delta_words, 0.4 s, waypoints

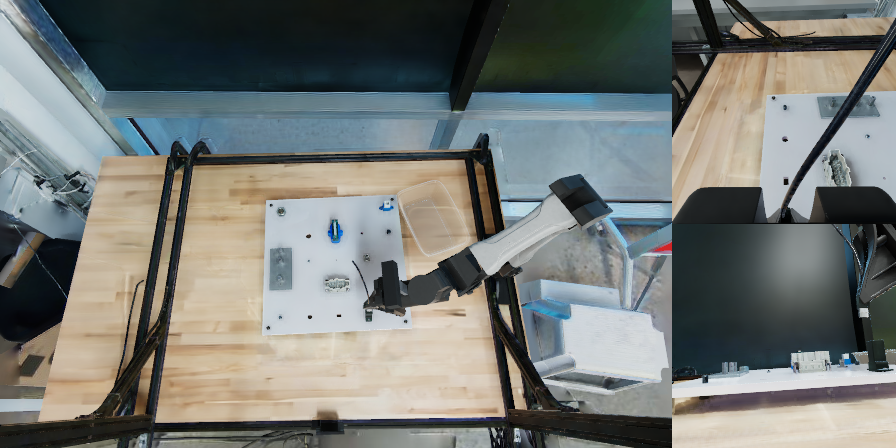R 66 945 198, -88 48 -5, -4 3 100, 6. Camera 1076, -1 92 40, 100 1 0

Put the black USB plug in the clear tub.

R right 9 down 22 away 3 tipaway 2 tipright 4 close 6
